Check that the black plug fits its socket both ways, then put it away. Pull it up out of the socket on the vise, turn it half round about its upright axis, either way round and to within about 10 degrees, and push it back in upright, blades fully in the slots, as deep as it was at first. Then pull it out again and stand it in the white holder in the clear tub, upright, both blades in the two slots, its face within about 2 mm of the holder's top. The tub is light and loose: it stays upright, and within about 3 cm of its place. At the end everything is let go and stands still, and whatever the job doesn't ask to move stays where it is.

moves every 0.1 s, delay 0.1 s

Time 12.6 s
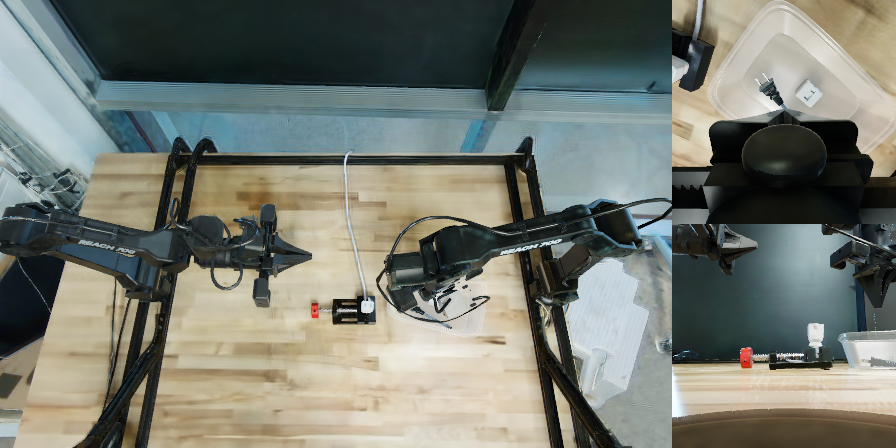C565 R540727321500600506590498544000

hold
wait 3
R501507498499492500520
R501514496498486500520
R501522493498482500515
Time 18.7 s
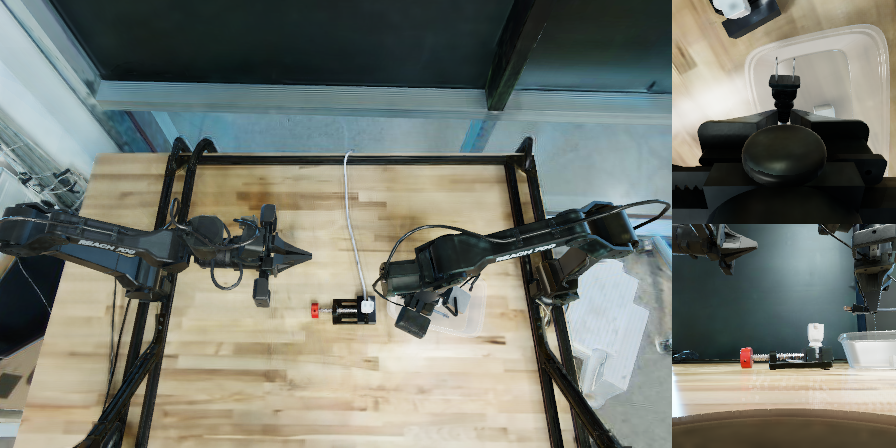C565 R532731315491600499542505591011

R468493501504493508490
R468494501504493507490
R465495501504493508490
R464496501504493508490
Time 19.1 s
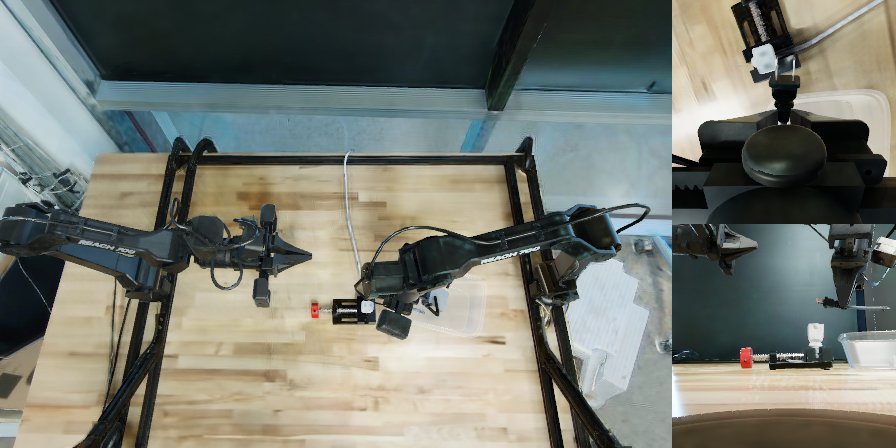C565 R519729315480598503532504595011

R464498501504493508490
R463500501504493508490
R470500501504494507490
R474501501503495506490
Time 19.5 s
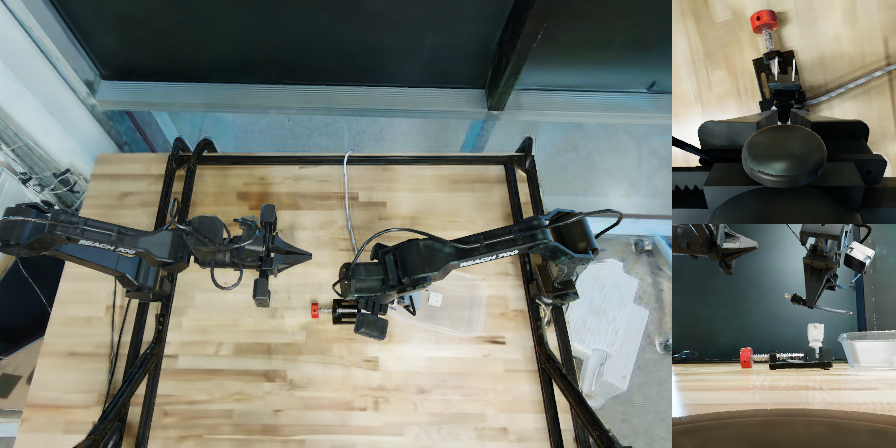C565 R504728315469595505522502598011

R474501501503494506490
R484507501502496504490
R495512501502499503490
R500514500501501502490
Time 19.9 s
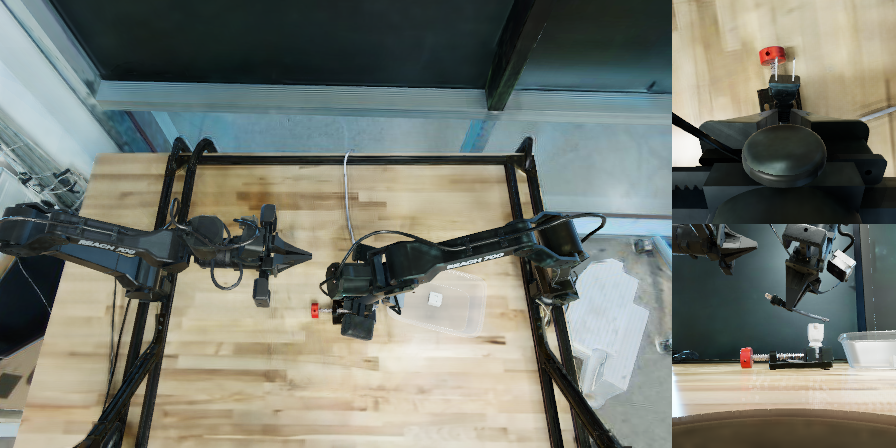C565 R496729316463593506515500599011

R500512500500500503490
R500514501500500502490
R501514500501500502490
R501512500501500502490
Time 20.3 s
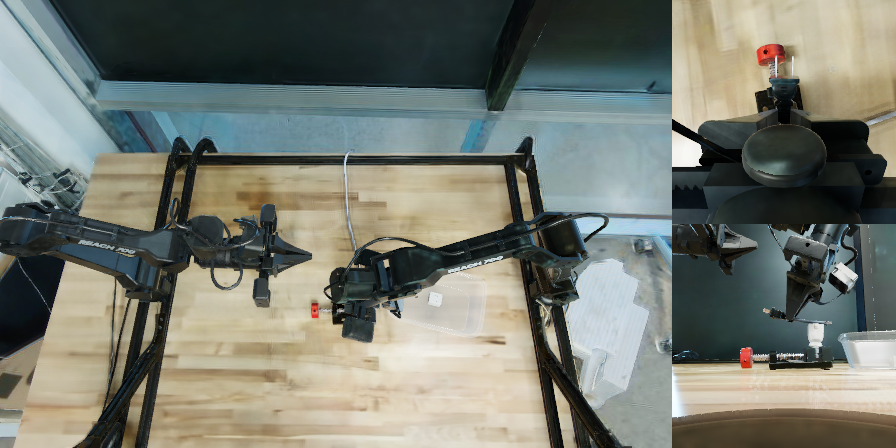C565 R496734316459591507516500599011

R502512500500500501490
R502509500
R502508501500500501490
R502508501
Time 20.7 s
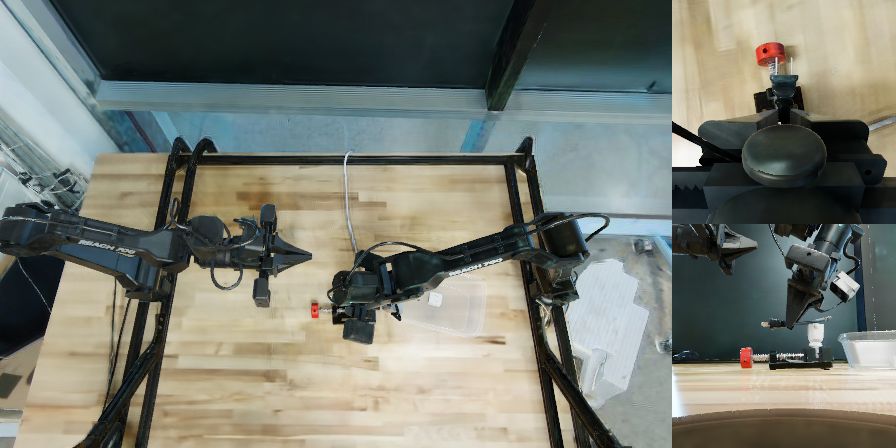C565 R496738315456590507516500599011

R502508501501500501490
R502508501
R502509500
R502507500
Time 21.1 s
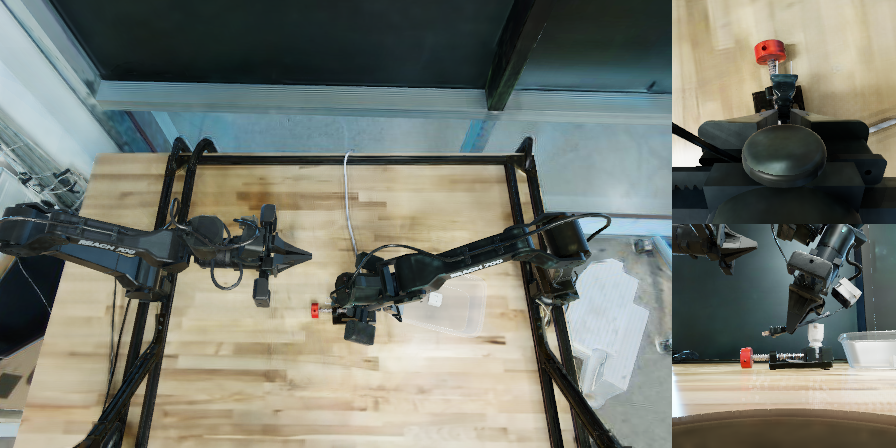C565 R496740315454589507516500599011

R502504500
R502503500
R502503501
R501502501
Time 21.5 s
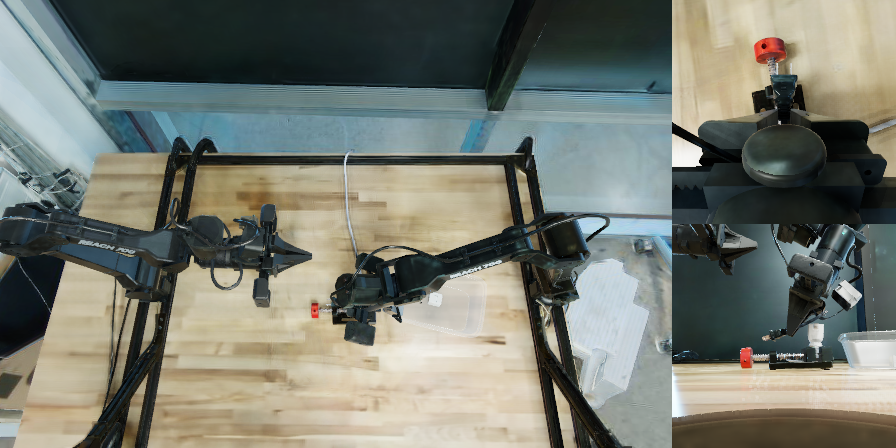C565 R496741315454589508516500599011

R501502501
hold
R502502500
hold
R502503501
R502503501
R501502501
R501502501
R501502501
R501502500
hold
R501491501
R501480501
R501468500497507502490
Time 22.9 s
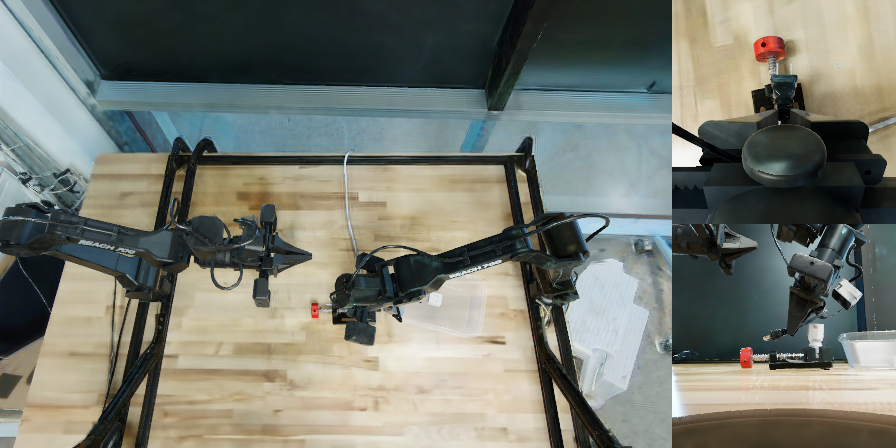C565 R497740315456589508516499599011

R503463500493514504491
R515468502492517506490
R526475503493517507491
R534487503494515506491
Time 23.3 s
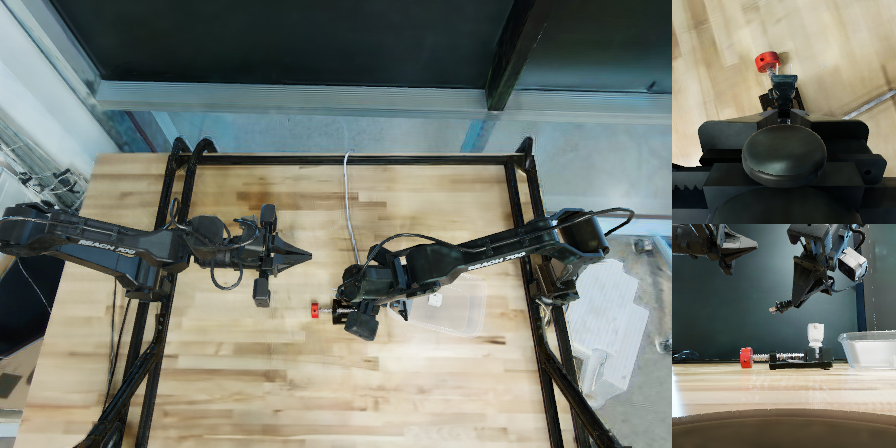C565 R501727316452587509533508594011

R535492504494513506491
R534495504495511506491
R534497505495510506491
R536499505495510506491
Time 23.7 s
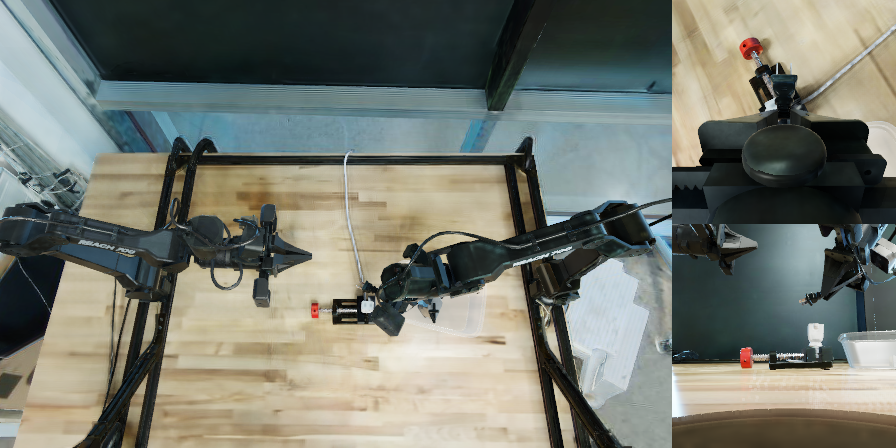C565 R514723317447584512548518586011

R537500506494511506490
R522500503497507504491
R522501503496507504491
R529500504495509506491
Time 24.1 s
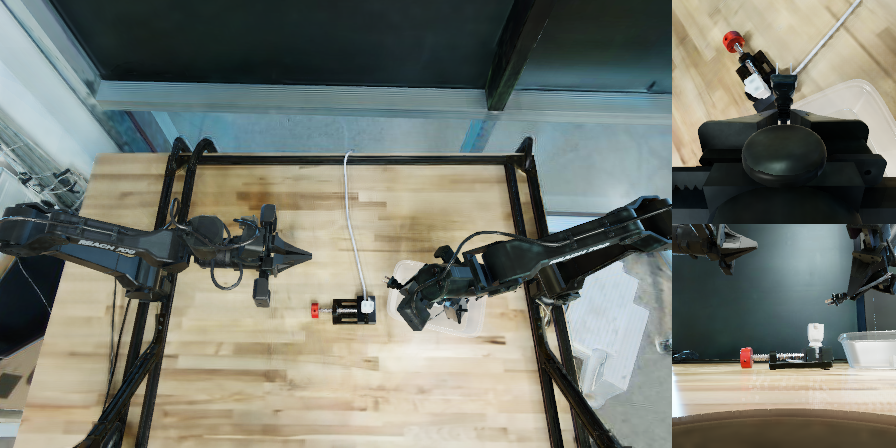C565 R526723319443581514556526579011

R534501504494511506491
R533502504493512507491
R533502505491514508491
R520502503479526509491
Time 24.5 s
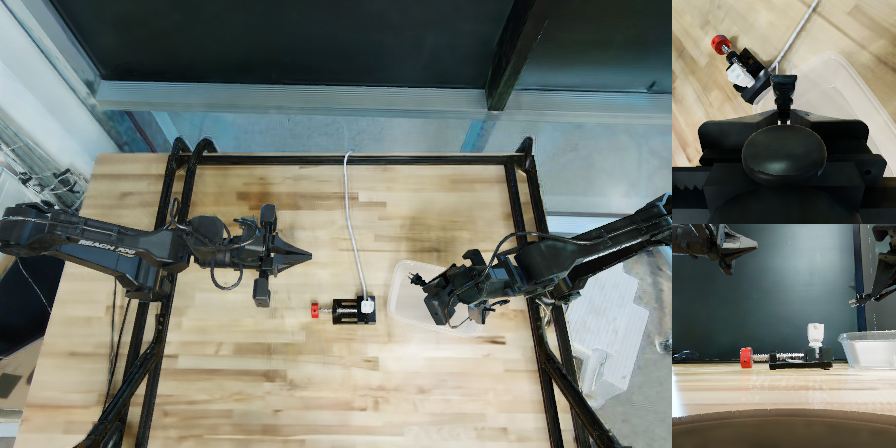C565 R538723320438577516563536569011

R506500501468537509491
R500499501462543510491
R500499500461544510491
R500500500462543509491
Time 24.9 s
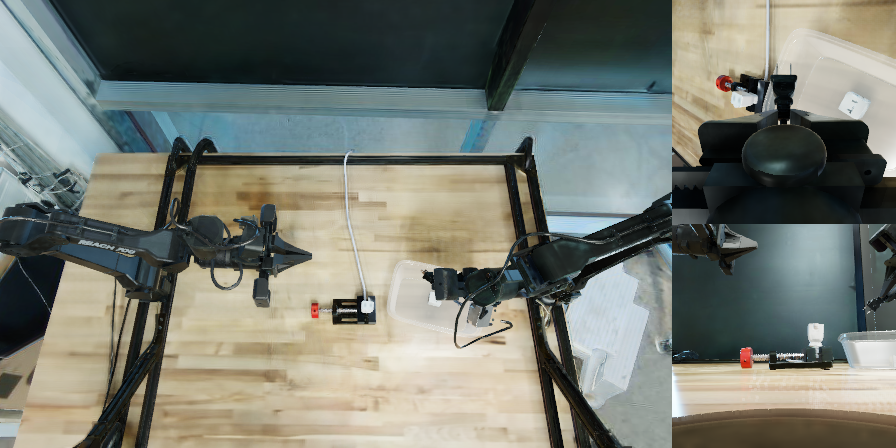C565 R543723321436575517577562517011

R499499500462543510491
R500499500462543510491
R500500500462543510491
R500499500462543510491
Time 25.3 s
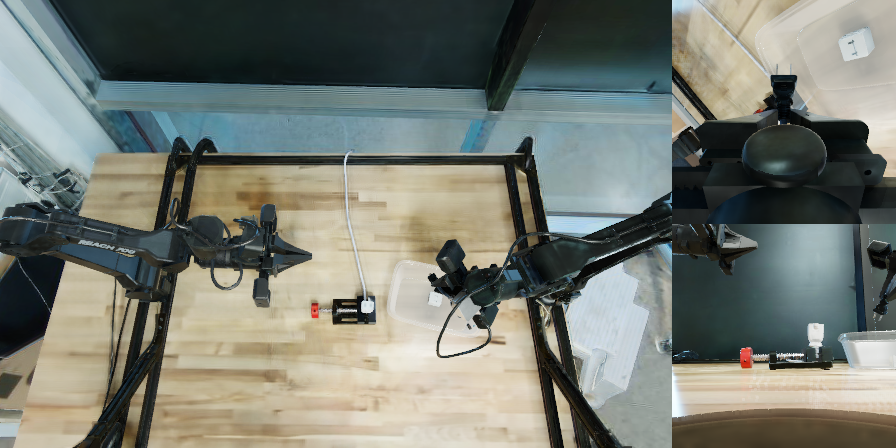C565 R543724320436575517549556433011

R500499500462542509491
R504509502471531507491
R507517503482520505491
R507515503493509503491
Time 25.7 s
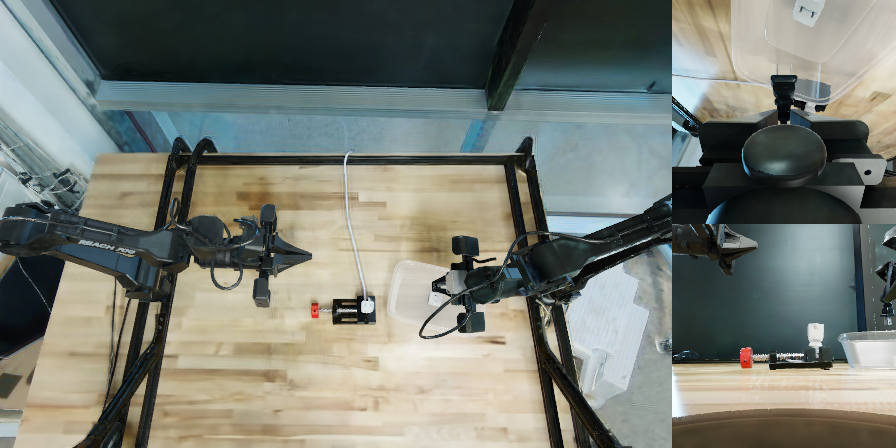C565 R544724320436575517502523403011

R504512502494507503491
R503513501494507502491
R503513501494507502491
R503510501494506502491
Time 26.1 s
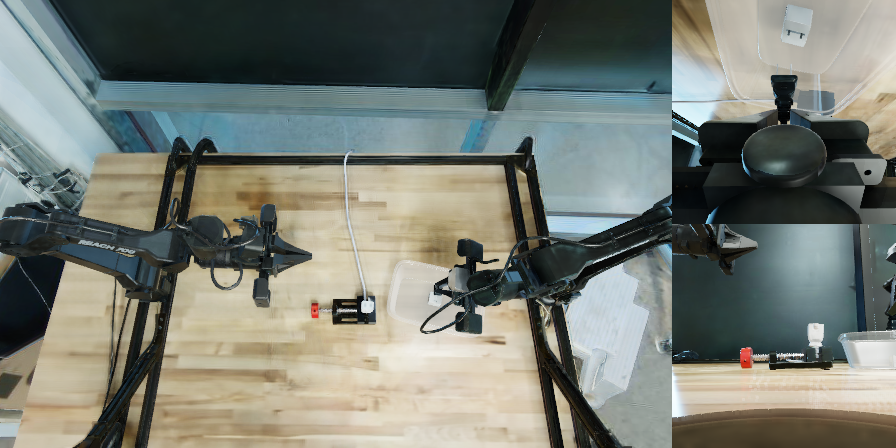C565 R546731321436575517489513401011

R502506501496504502491
R501506501497504501491
R500506500496505501491
R500506500495506502491
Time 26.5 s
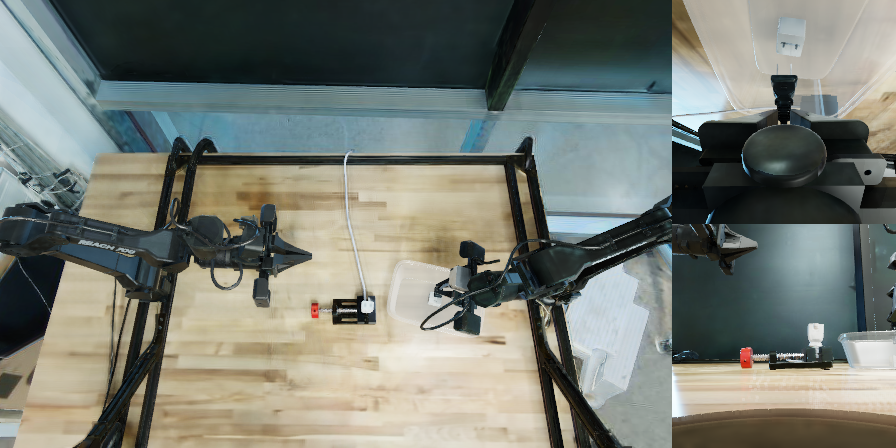C565 R547734321435574517483507402010

R500506500495505502491
R500506501495505502491
R500504500496504501491
R500502500498502501491
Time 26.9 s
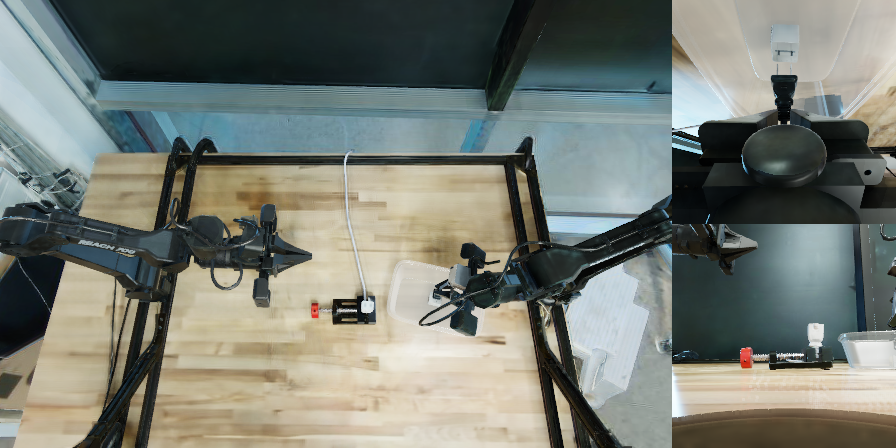C565 R546736321434574517476501403010

hold
hold
hold
hold
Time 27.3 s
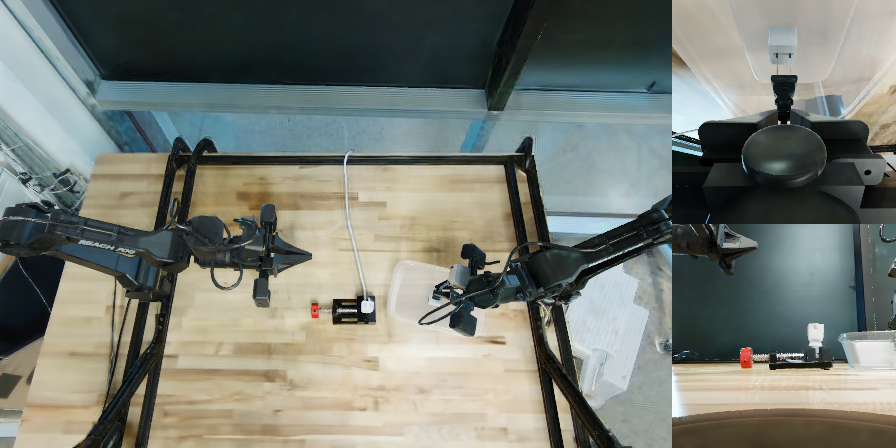C565 R546737321434574517474499403010

R502501499
R504503500501501502491
R502504500
R500504500
R500504500
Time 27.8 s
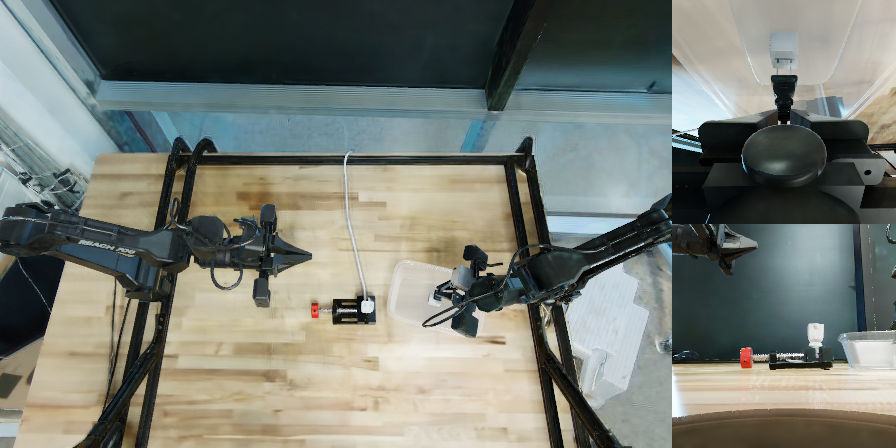C565 R547738321433572518474500404010

R500505500
R500505500
R500504500
R500503500
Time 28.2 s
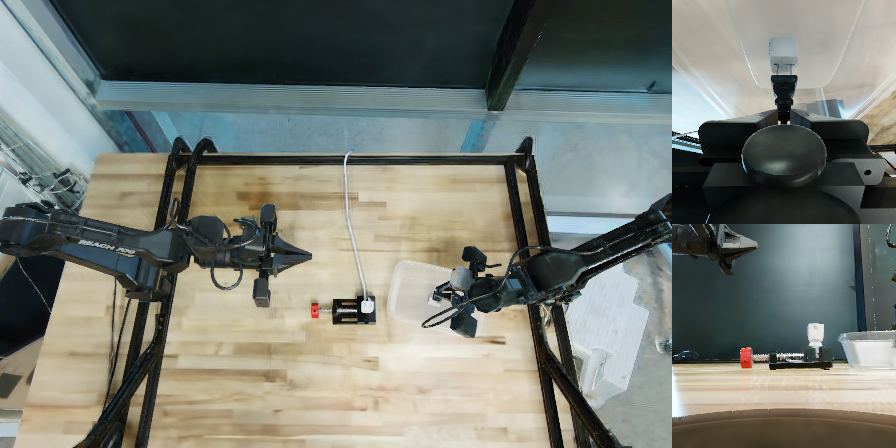C565 R547740321433572518474500404010

hold
hold
hold
R500502499
R500505499
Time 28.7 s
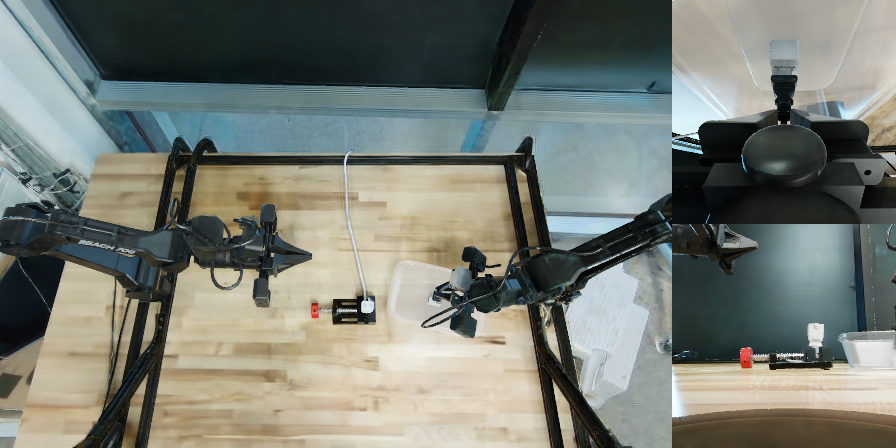C565 R547740321433572518473500404010

R500505500
R500505500
R500506500
R501506501
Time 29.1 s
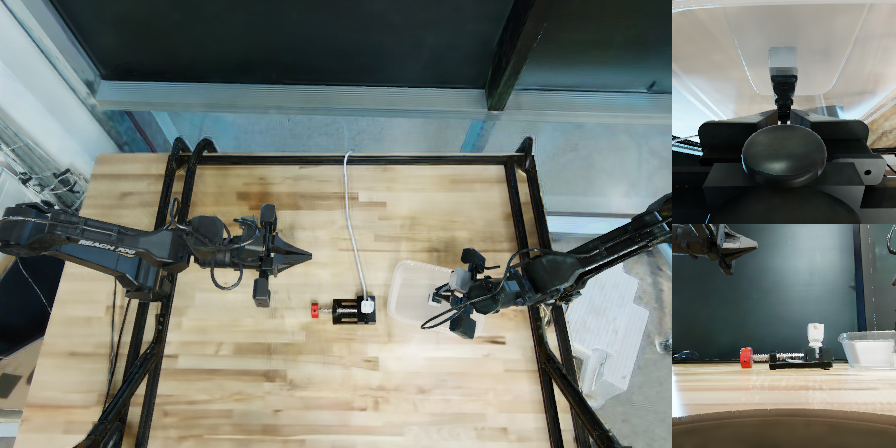C565 R547742321433572518474500404010

R500502501
hold
hold
hold
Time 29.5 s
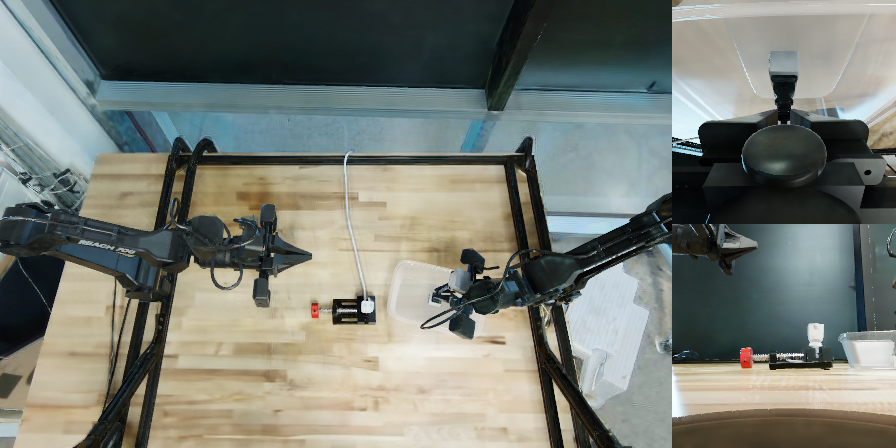C565 R547743321433572518474499404010

R500500500500500500527
R500500499500499500527
R500500500500500500521
hold
hold
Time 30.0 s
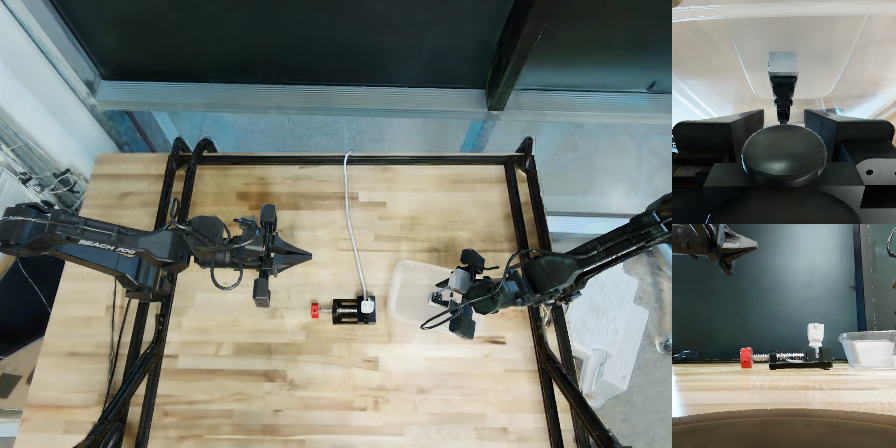C565 R547743321433572518474499403035

hold
hold
R503491499500500500511
R506482498500500500511
R506467498499500500516
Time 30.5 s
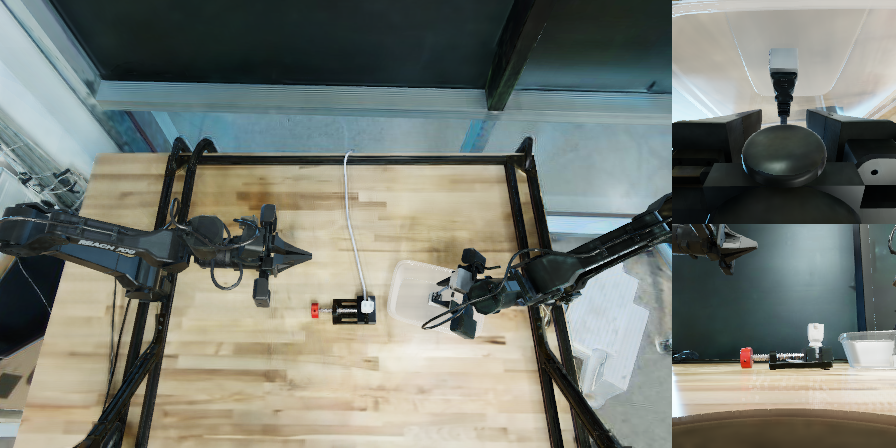C565 R548742321433572518474500403039

R507457498500500500511
R505450499500500501514
R503448499500500501509
R501468500500500500506
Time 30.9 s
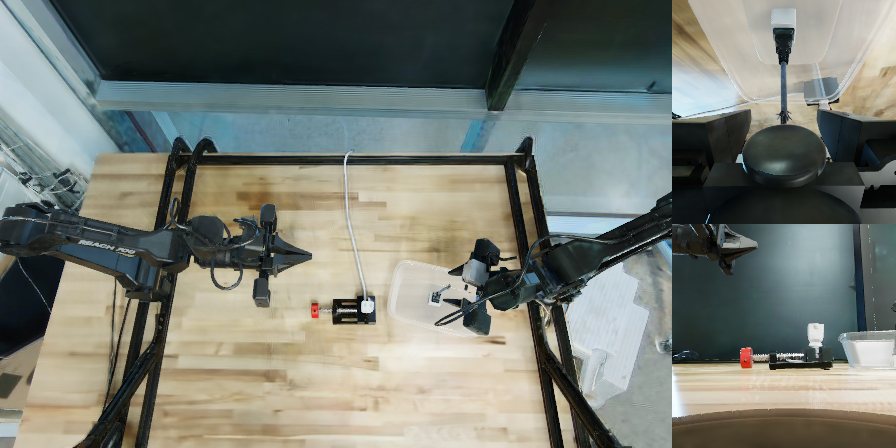C565 R550724320433572518474500403060

R501489499
hold
hold
hold
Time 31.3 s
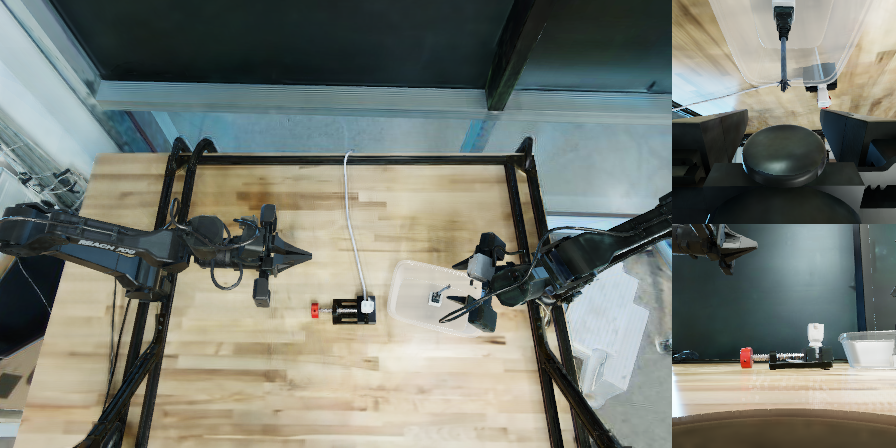C565 R551719320433572518474500403064

hold
hold
hold
hold
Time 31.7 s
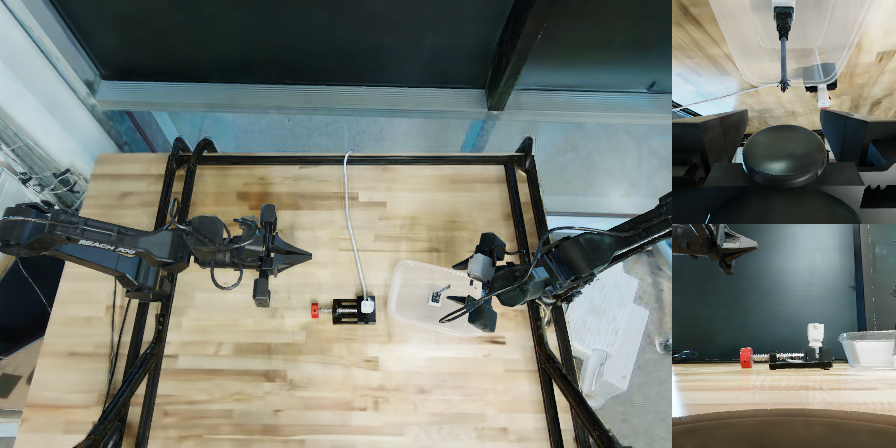C565 R551719320433572518474500403064

hold
hold
hold
hold
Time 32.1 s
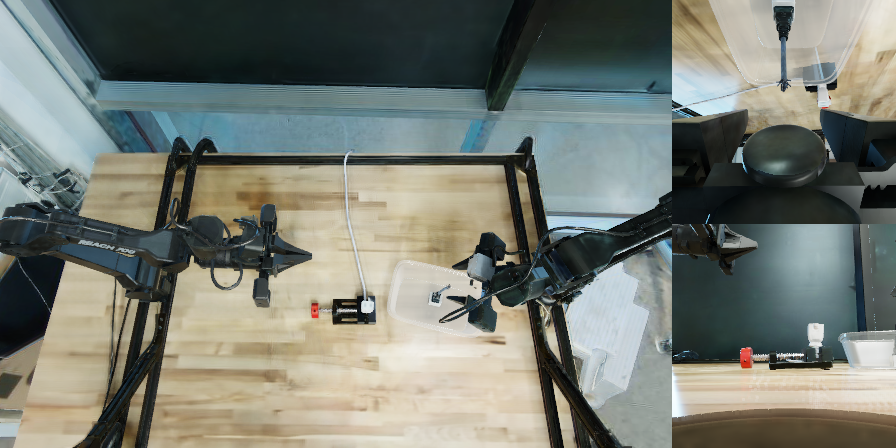C565 R551719320433572518474500403064

hold
hold
hold
hold
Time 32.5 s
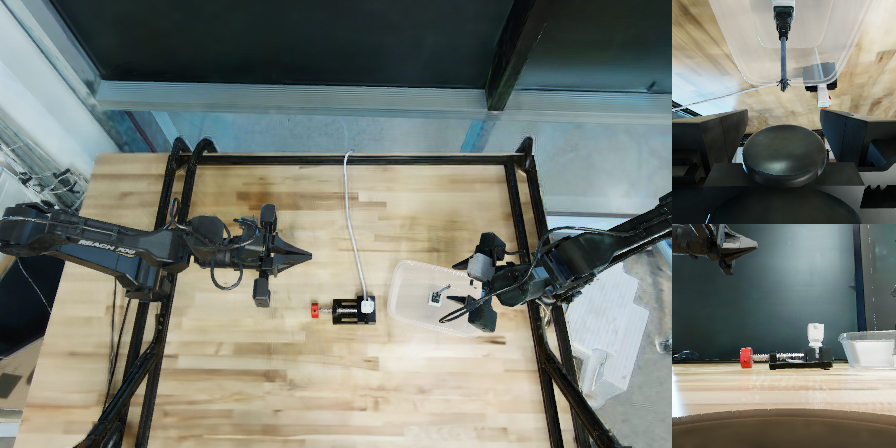C565 R551719320433572518474500403064

done
